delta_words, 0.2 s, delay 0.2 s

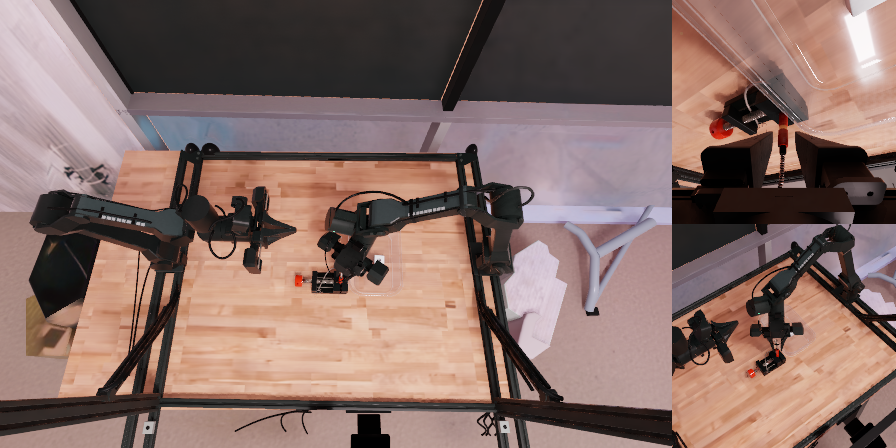R 53 951 267, -31 84 -44, 83 1 -56, 23. Camera 1024, 3 92 40, 100 -3 0

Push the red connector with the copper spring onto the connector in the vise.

R right 23 up 60 away 30 tipleft 1 open 13
